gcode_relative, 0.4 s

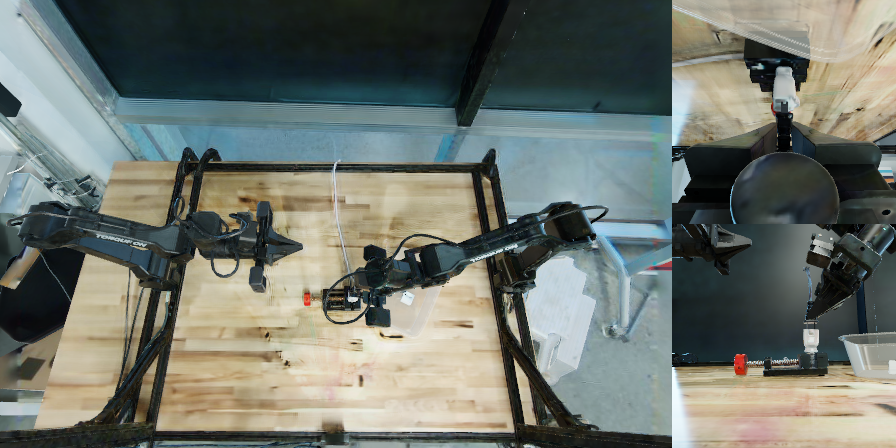R 411 55 104, 64 1 -77, -1 100 0, 12. Camera 462 308 1023, 0 -43 -90, -100 -1 1

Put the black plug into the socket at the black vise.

G91 G1 X0.6 Y-0.5 Z-8.8 A0.0 B0.0 C0.0 S0.0
